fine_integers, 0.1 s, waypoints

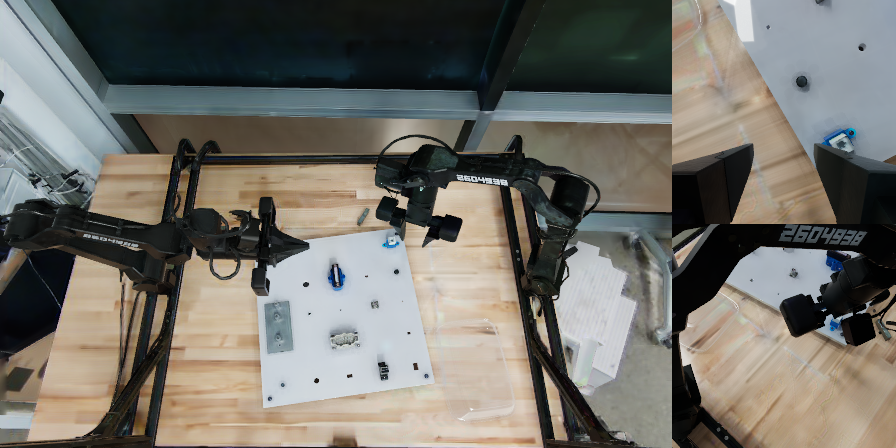R 302 -81 105, 1 33 -95, 92 -37 -11, 45. Camera 465 308 1047, 2 -41 -91, -100 -1 -2
30155,-8052,10517,-23854,-15776,-2814,4497

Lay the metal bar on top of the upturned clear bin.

37184,-14057,8613,-25367,-15550,-1742,4556
